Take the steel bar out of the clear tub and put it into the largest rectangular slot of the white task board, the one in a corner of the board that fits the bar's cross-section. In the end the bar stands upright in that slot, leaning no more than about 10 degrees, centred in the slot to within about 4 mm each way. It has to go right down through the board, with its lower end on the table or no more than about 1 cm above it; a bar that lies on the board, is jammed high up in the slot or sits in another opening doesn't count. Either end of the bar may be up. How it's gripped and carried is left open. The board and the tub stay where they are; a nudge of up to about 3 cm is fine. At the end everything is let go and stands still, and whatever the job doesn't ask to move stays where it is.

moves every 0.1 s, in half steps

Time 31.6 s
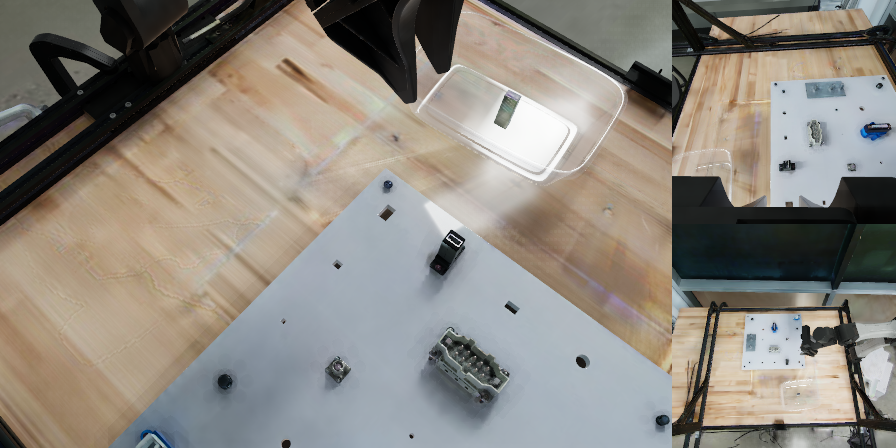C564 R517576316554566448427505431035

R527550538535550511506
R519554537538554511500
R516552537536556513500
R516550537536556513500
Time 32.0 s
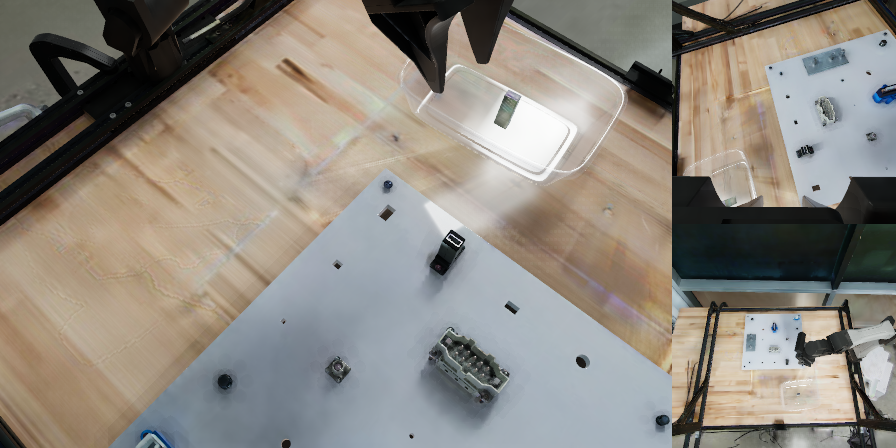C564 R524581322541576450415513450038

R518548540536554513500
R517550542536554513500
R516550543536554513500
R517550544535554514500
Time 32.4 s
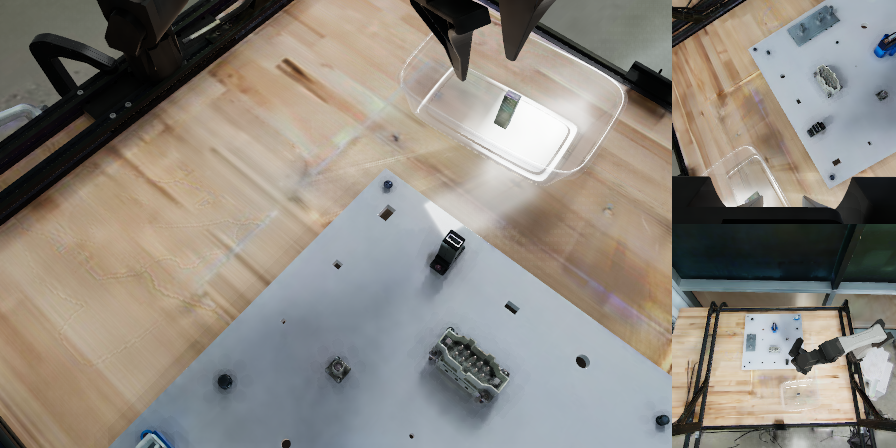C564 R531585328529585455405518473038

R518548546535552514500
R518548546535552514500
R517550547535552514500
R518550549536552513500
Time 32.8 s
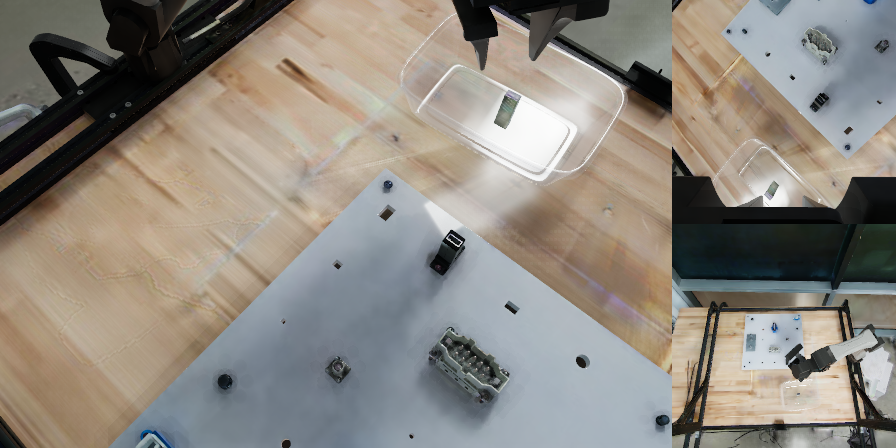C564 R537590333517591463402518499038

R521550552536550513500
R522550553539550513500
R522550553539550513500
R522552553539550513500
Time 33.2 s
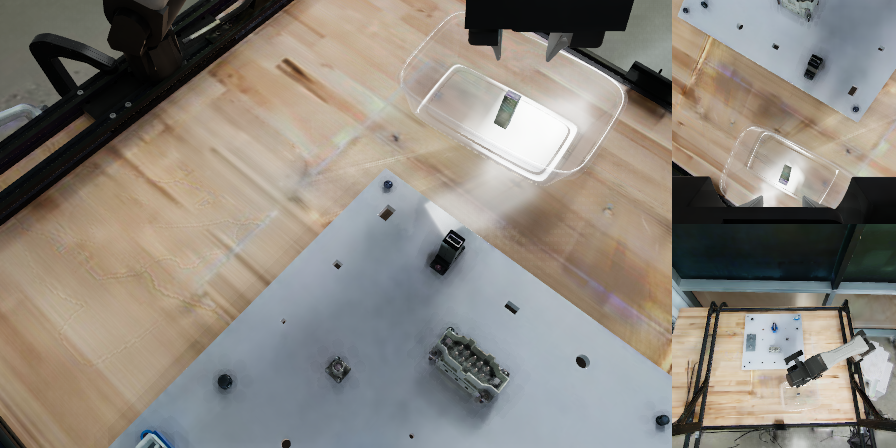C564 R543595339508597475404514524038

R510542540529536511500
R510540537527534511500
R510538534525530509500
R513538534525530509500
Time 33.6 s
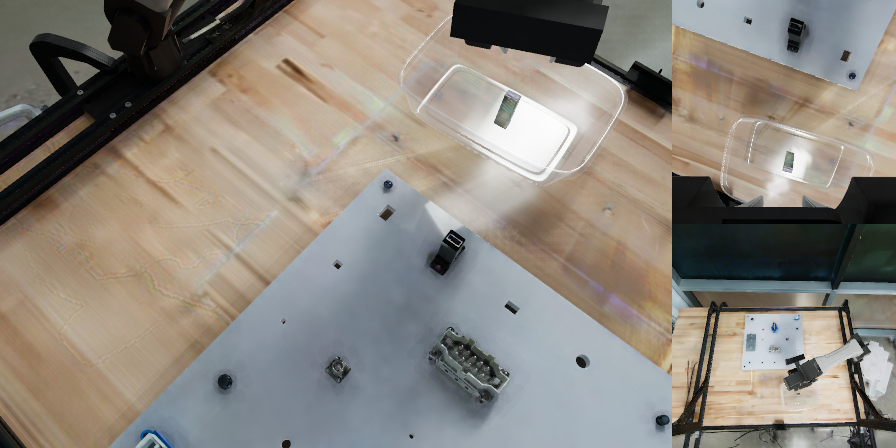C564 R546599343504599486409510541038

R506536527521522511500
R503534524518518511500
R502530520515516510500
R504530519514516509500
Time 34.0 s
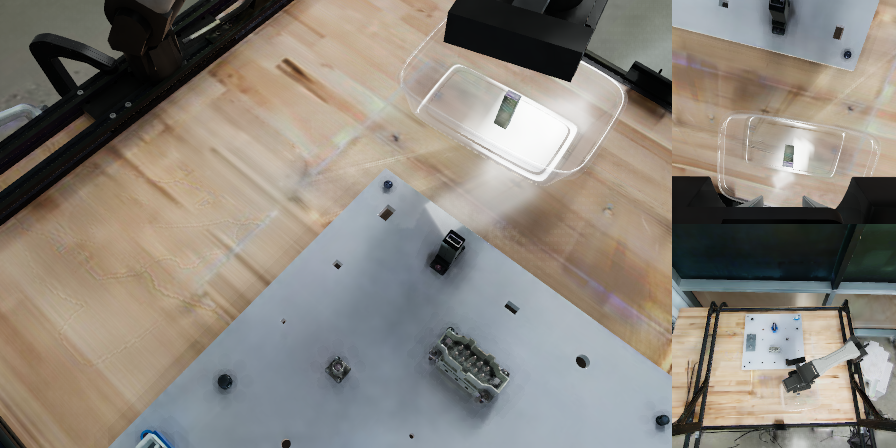C564 R548602345502600492413506549038

R504532519514516509500
R504534519514514509500
R504536519515514510500
R502536517514512509500
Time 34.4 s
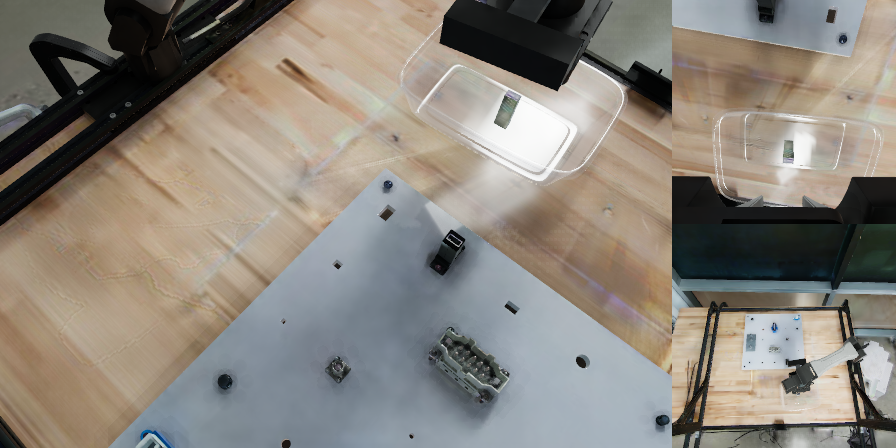C564 R549604346501600497417503555038

R500530514511508509500
R497524511508504509500
R494522508505502509500
R494524508505502509500
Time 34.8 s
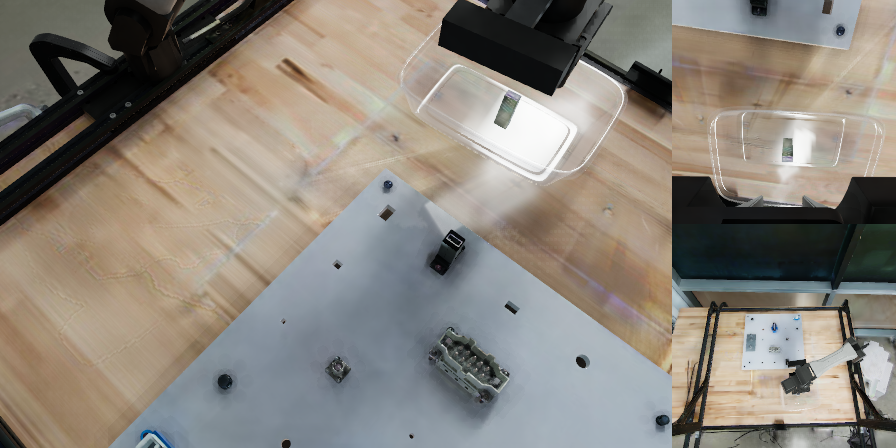C564 R550604347501600499418501557038

R494524505505502509500
R493522507504500507500
R494514505503500506500
R493506504
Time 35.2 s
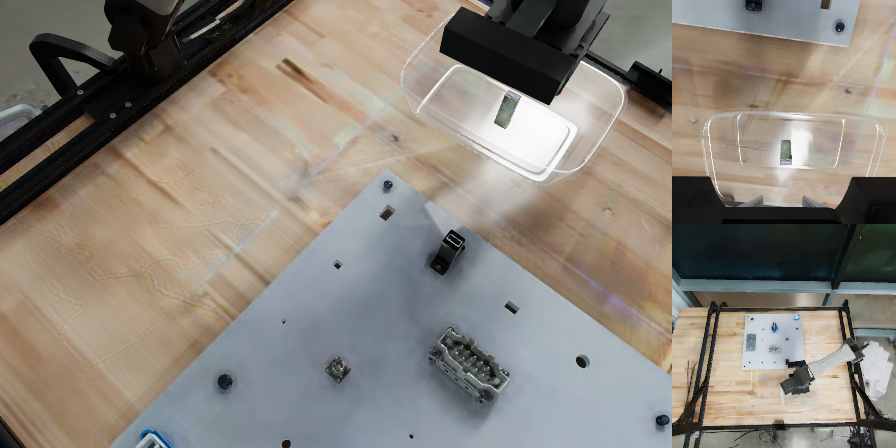C564 R550607347499600500418499558038

R493504504
R493504501
R496504501
hold
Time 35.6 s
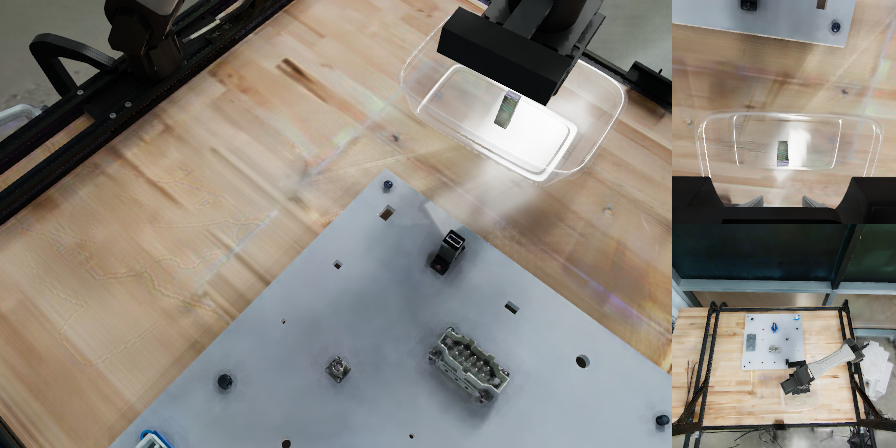C564 R549607348497600501418498558038

hold
hold
R500522497500502500500
R502542496
R504554496499504499500
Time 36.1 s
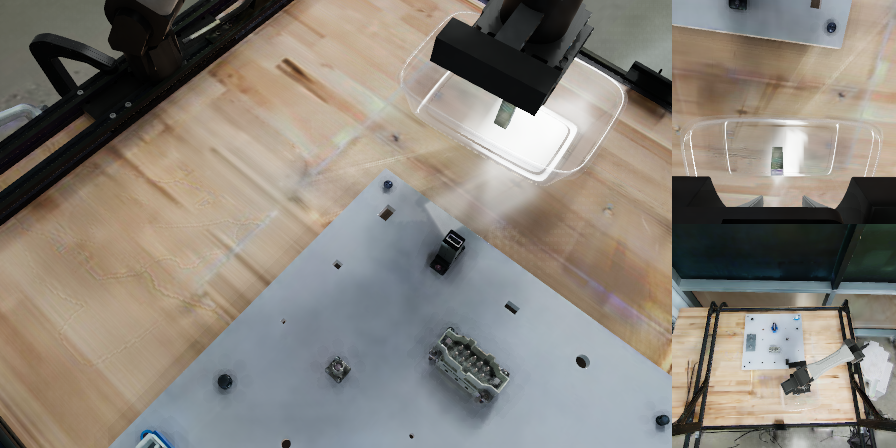C564 R547612348494600502419494558038

R513548493497504494500
R520538492497504491500
R522522491496502490500
R522518491497500491500
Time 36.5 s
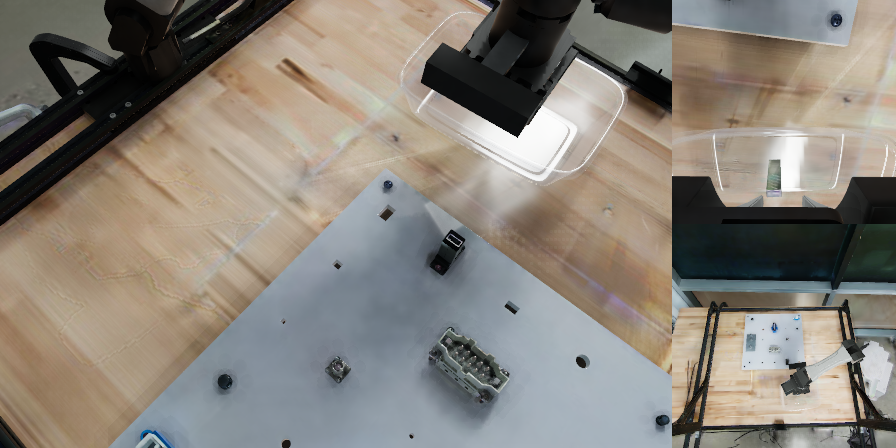C564 R547618348494600502420494559038

R517518492497500491500
R516520493499500493500
R511522495
R513518493
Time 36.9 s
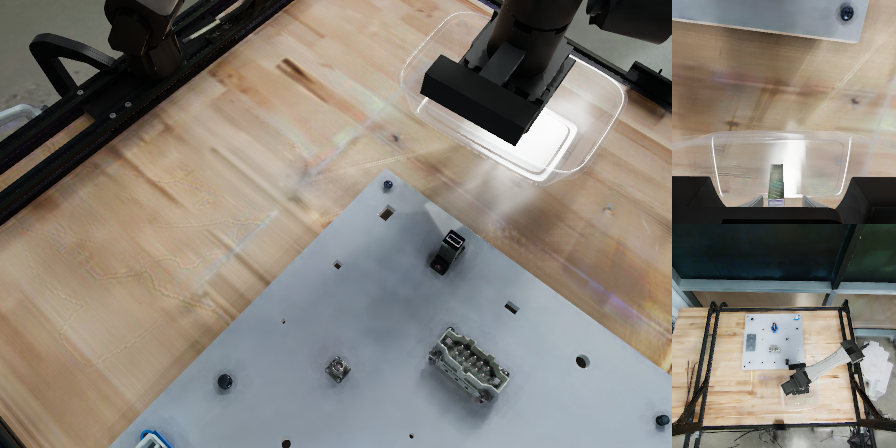C564 R547621348495600501420495559038

R513518493
R511516495
R510512493
R510506493
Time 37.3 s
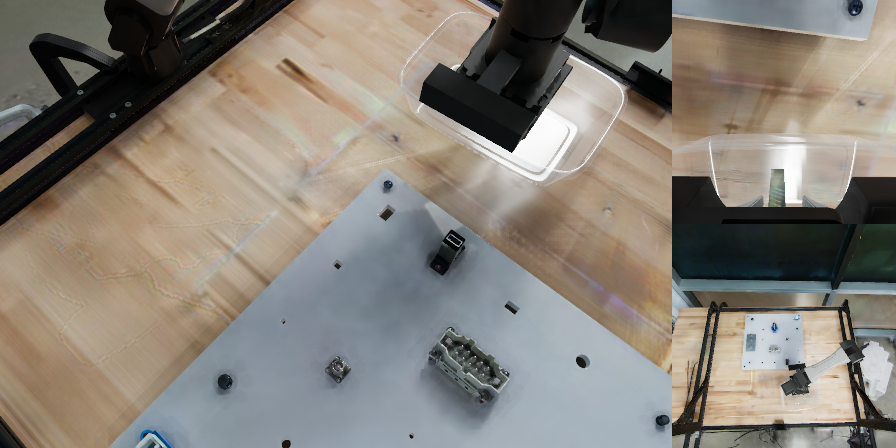C564 R548623348496600501419496559038

R510504493
R510502493
R509502495
R507502496
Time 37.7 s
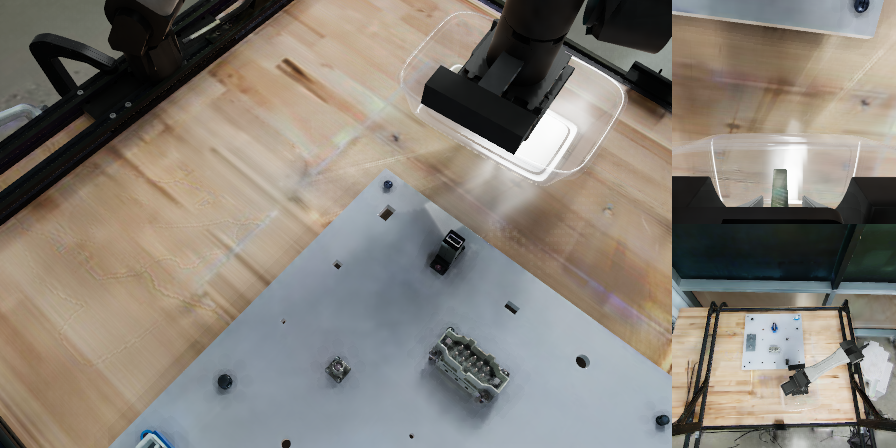C564 R548623348497600501419497559038

R506500497
hold
hold
hold
hold
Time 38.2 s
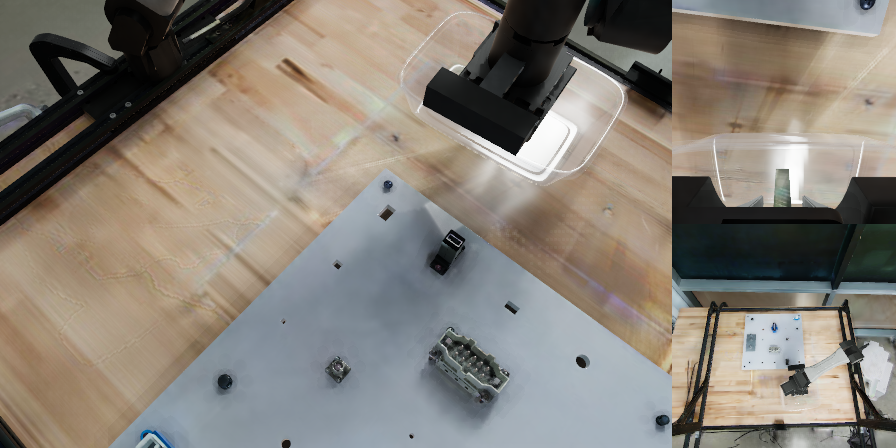C564 R549623348498600501419498559038

R500498500500500500461
R500498500500500500462
R500498500500500500476
R500498500499500501487
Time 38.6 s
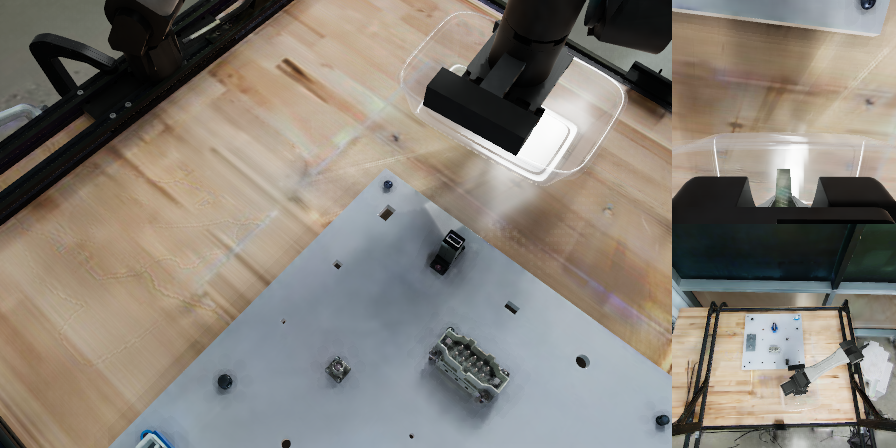C564 R549623348498600501419498559013

R500498500499500501487
R500498500499500501487
R496468496
R495436494
R488414487496488501490
R481406482494476503490
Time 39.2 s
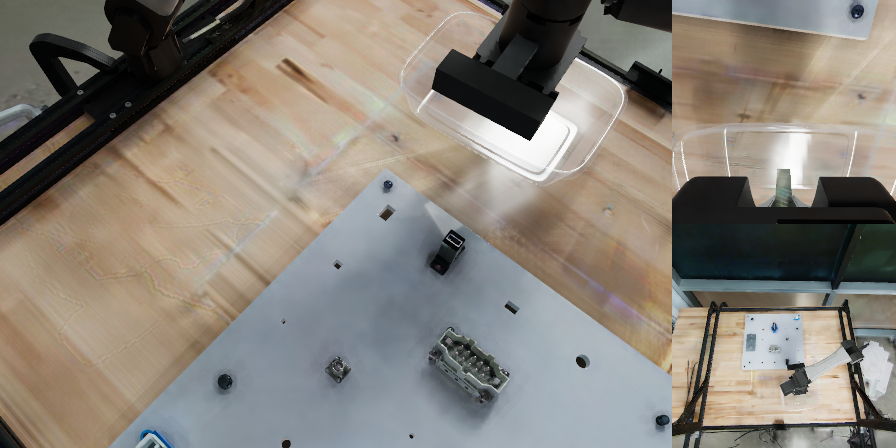C564 R550616347498600501418498557013

R464418476491462505490
R450432470490454510490
R439450464488448511490
R436456461487444512490
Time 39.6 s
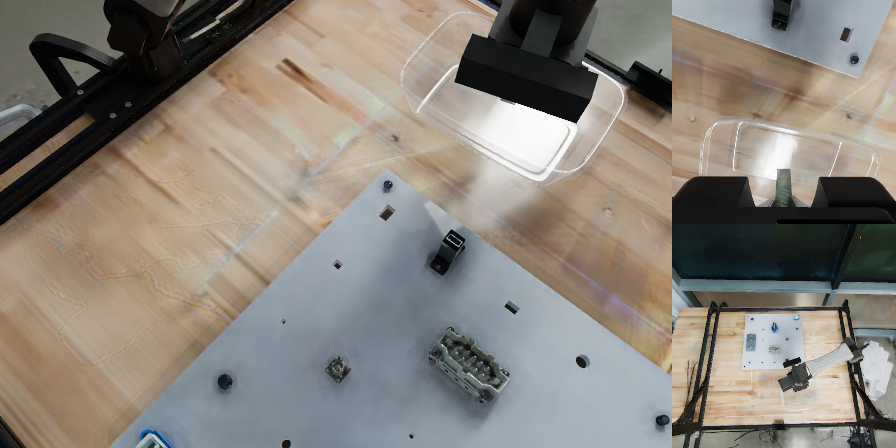C564 R546608344495600497408497539013

R436462458487442509490
R439460456484440507490
R441464454484438504490
R442462453484438501490
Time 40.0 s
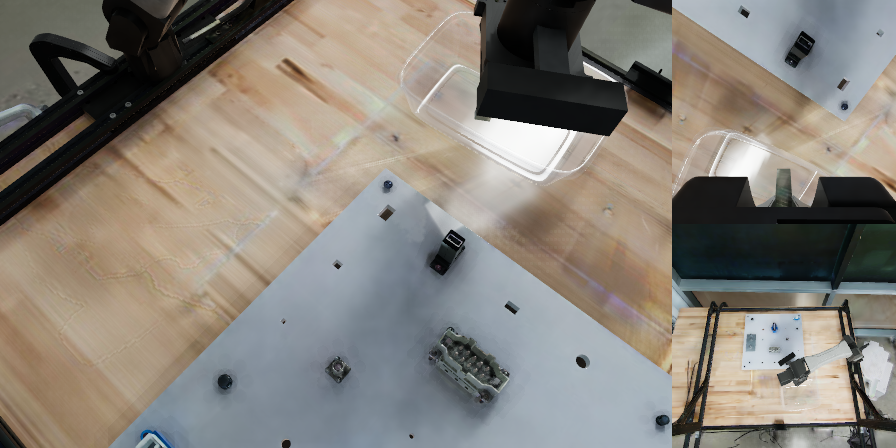C564 R538606338491599491401492513013

R439464453483438499490
R439468450483440499490
R444474449482440501490
R448476447482438501490
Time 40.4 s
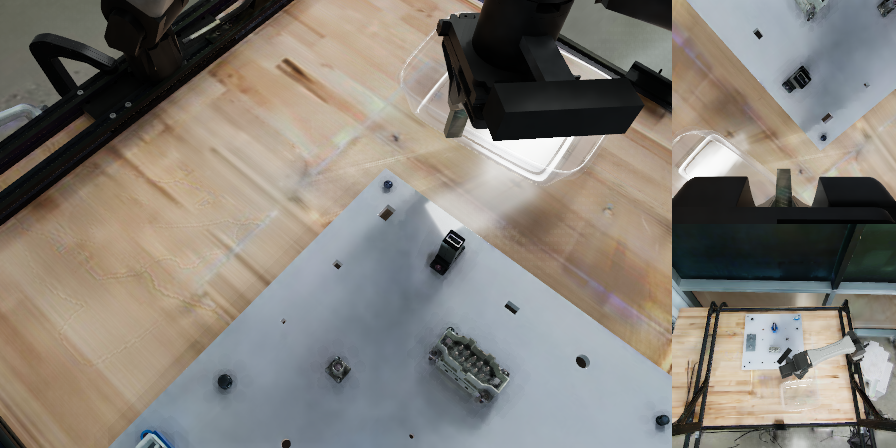C564 R529605333491598485402489485013

R449478446480438499490
R449478446482438498490
R449478446482438498490
R452482443480440497490
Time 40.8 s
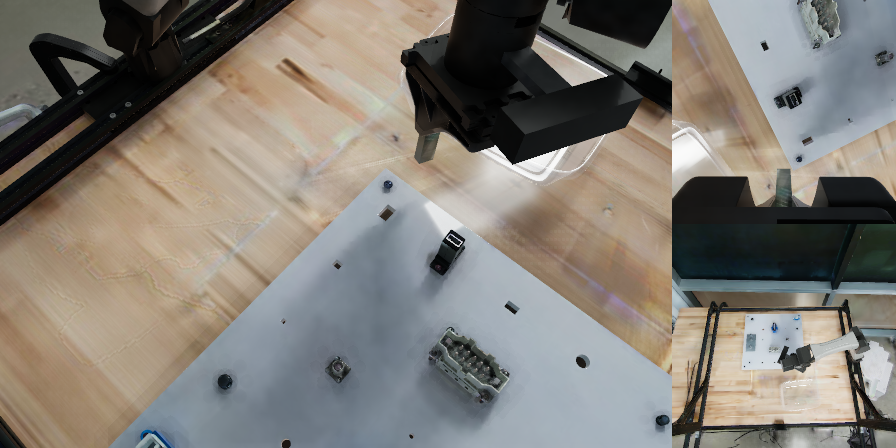C564 R521605327494598479410486459013

R456494448479438498490
R463502452480442499490
R477500461483454497490
R491502467485466495490
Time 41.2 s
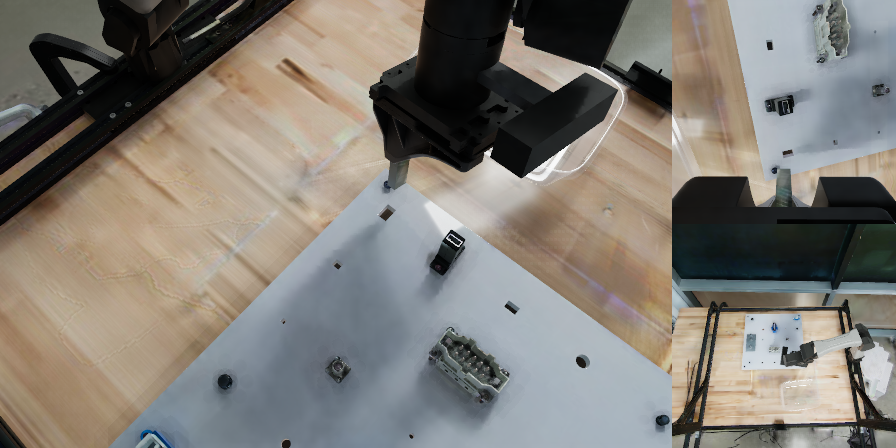C564 R515609322498597475424482438013

R498504474485476492490
R498504480488484493490
R498502483488488493490
R501498483488490493490
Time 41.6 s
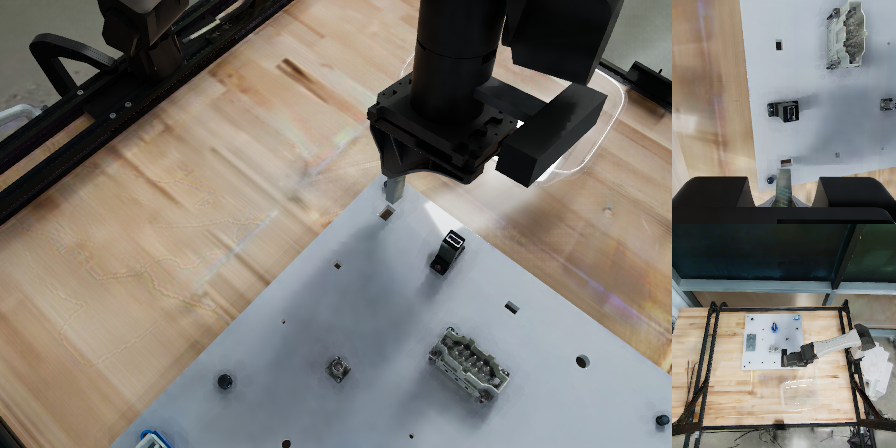C564 R514613321500596473429481432013

R499496484488492493490
R498494486489492491490
R498494486489492491490
R498490486490494493490
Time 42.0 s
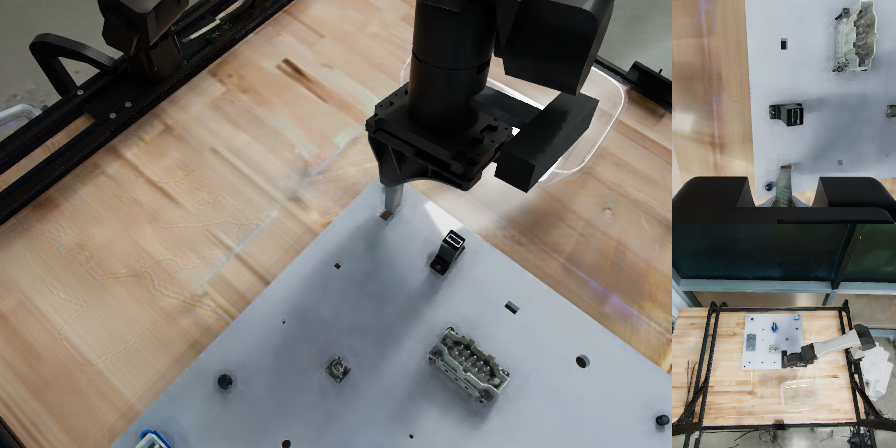C564 R514616321501596472432480429013

R499486487490498493490
R499482487490500493490
R498482489492500494490
R495482491492500494490
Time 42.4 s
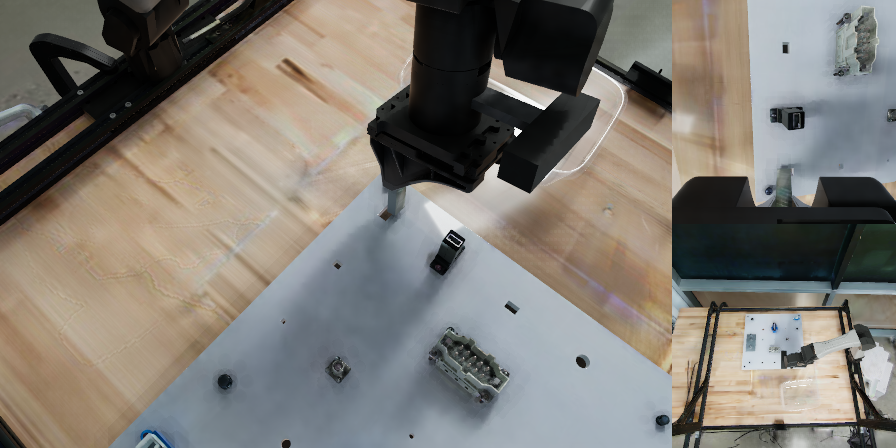C564 R514616320502596472433480429013

R495482491492500494490
R495482491493500496490
R499486493494500497490
R500494494
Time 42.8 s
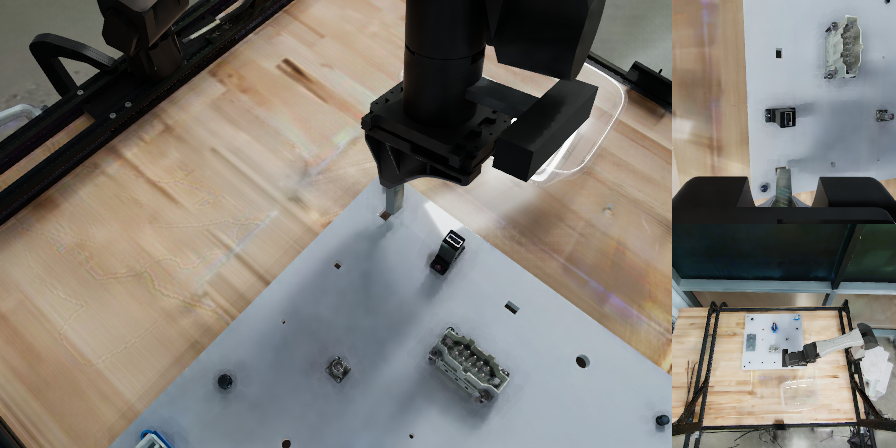C564 R513614319504595469432480429013

hold
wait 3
R497510500503502503490
R494518497504502504490
R496524496505502506490
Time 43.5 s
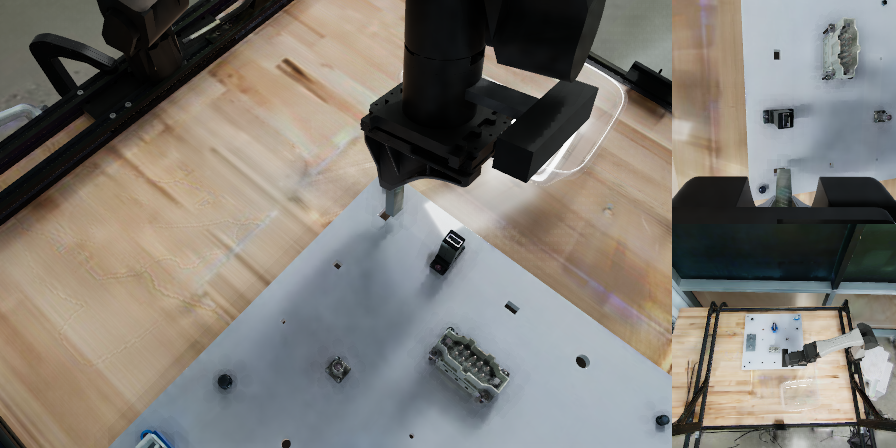C564 R513613319504595468432479430013

R496530498505502506490
R499536501505500509490
R500540506507500510490
R495538510509500513490
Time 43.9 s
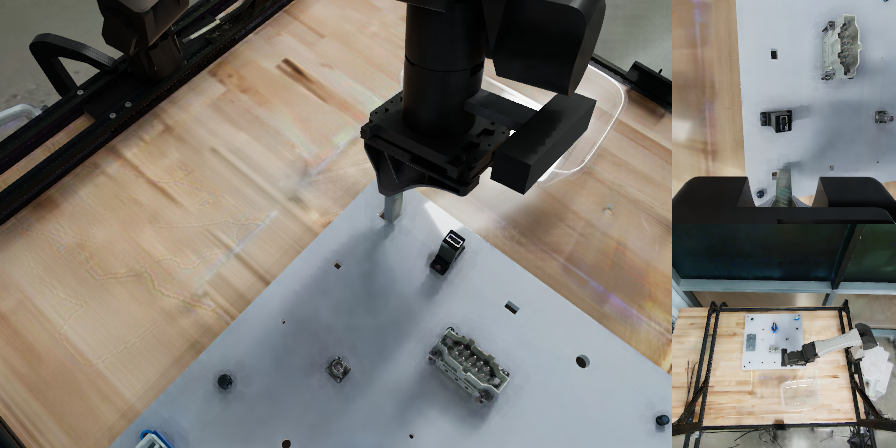C564 R513615318503595469432479430013

R491534514511498515490
R487528521511498515490
R484524526512496516490
R486522535511494517490
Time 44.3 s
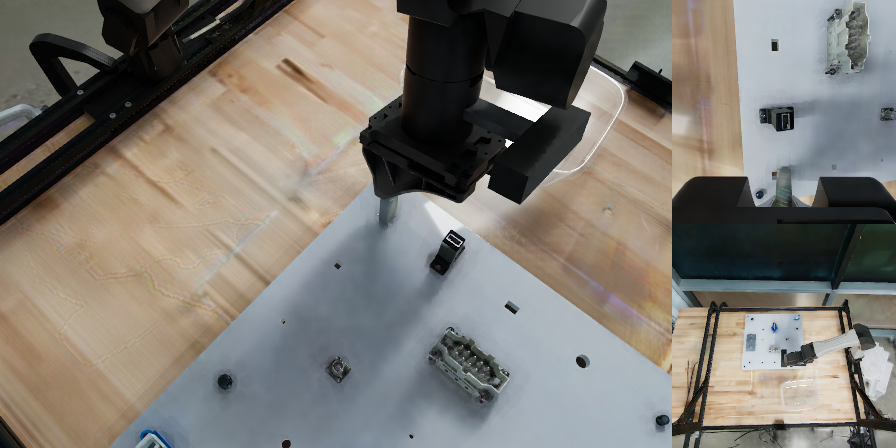C564 R512617319500596471432478430013

R489522543512490519490
R494522549512488519490
R494522549512488519490
R493520534517502512490
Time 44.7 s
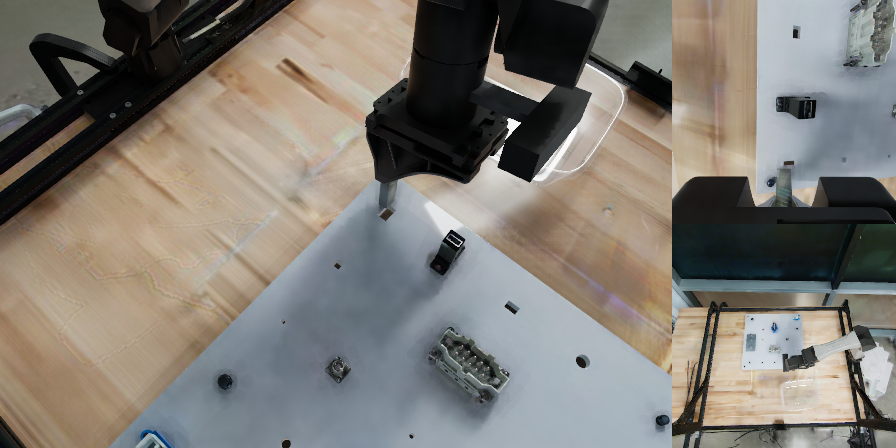C564 R512617323498596472437477426013

R495520521524514505490
R497520508530516502490
R500522500535512500490
R502524490538506500490
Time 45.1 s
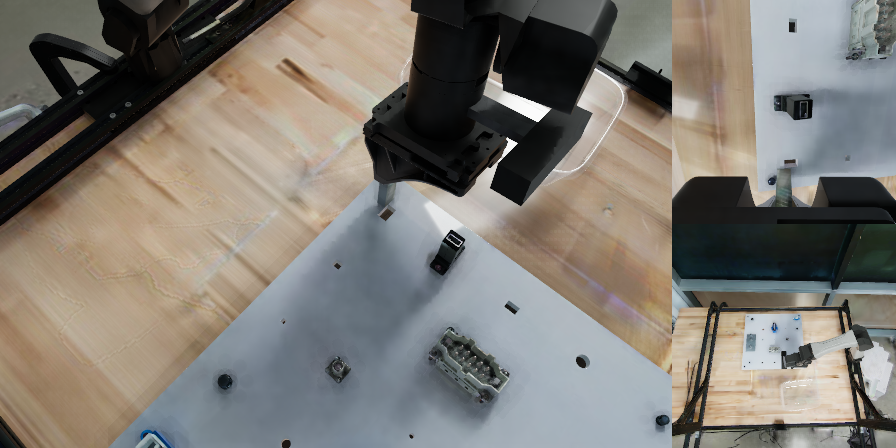C564 R512617323498598481433485428013

R503528486535502500490
R505528487528498501490
R505532490523498501490
R506536492518496502490
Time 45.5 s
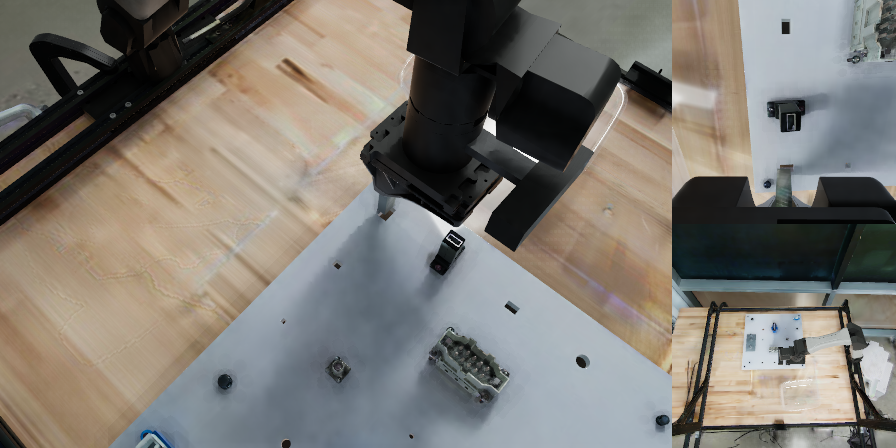C564 R512617320499600493432494427013

R506538489516498502490
R506538489514498503490
R506544489508498503490
R505550487507498504490
